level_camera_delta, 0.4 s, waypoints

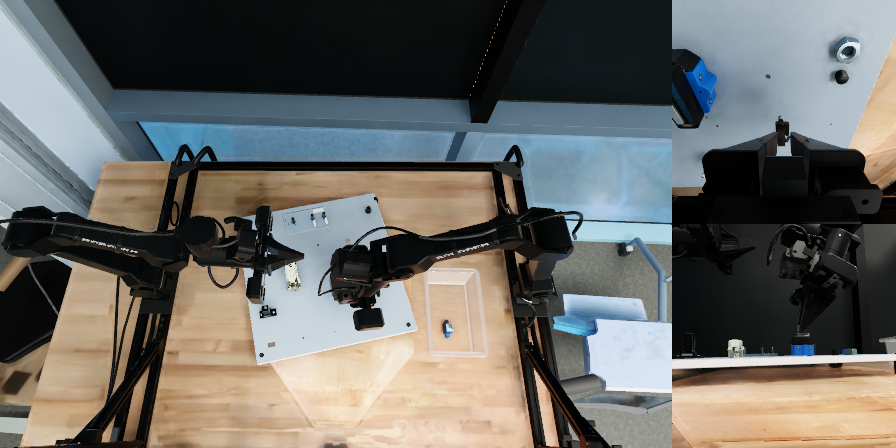R 20 964 273, -40 91 -7, 17 0 -99, 11. Camera 1053, -1 90 43, 100 1 0

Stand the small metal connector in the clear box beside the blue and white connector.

R666488490499516497489
